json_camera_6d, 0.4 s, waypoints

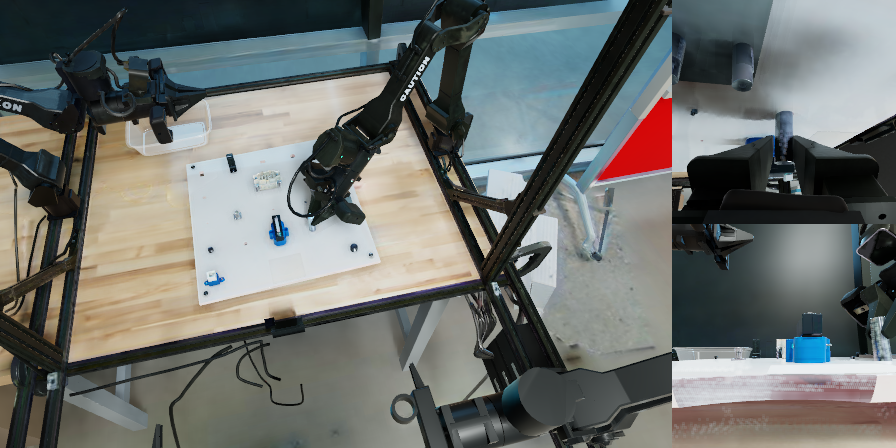R -49 -12 950, -54 75 37, 53 65 -55, 15. Camera 838, 0 -56 -83
{"arm": {"position": [-0.049, -0.012, 0.950], "rotation": [0.657, 0.102, 0.747, 0.526, 0.648, -0.551], "gripper": 0.015}}

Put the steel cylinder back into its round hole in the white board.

{"arm": {"position": [-0.047, -0.005, 0.953], "rotation": [0.637, 0.065, 0.768, 0.523, 0.695, -0.493], "gripper": 0.000}}
